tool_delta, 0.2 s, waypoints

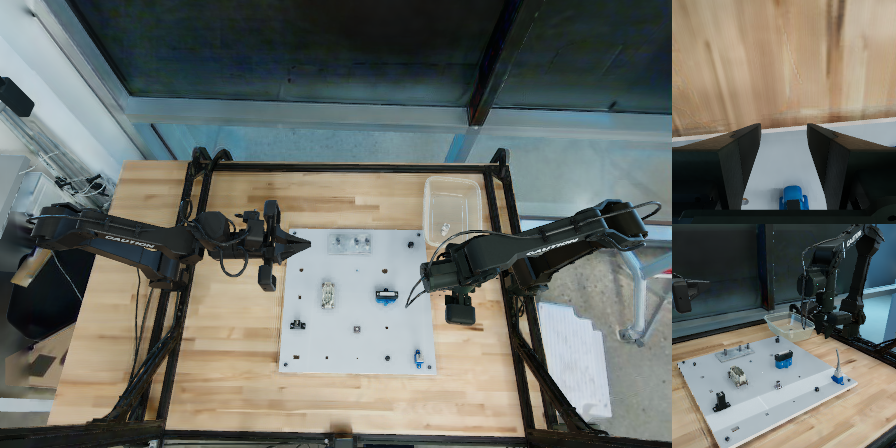R 275 939 256, 0 100 -2, -11 -2 -99, 38. Camera 1038, -1 90 43, 100 1 0

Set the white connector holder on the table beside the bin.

R500473500501500501501
